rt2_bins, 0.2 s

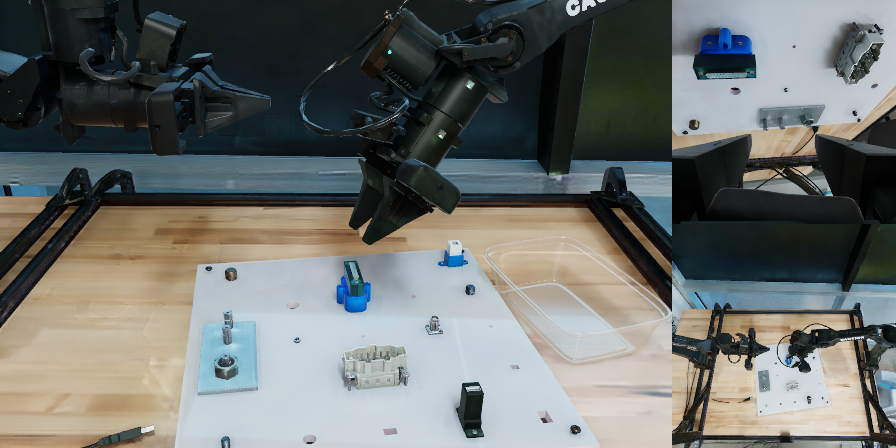R 430 12 150, 56 27 -78, -24 96 15, 50. Camera 464 643 464, 0 -90 -44, -100 0 0

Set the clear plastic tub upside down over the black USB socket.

0 117 119 130 128 136 130 94
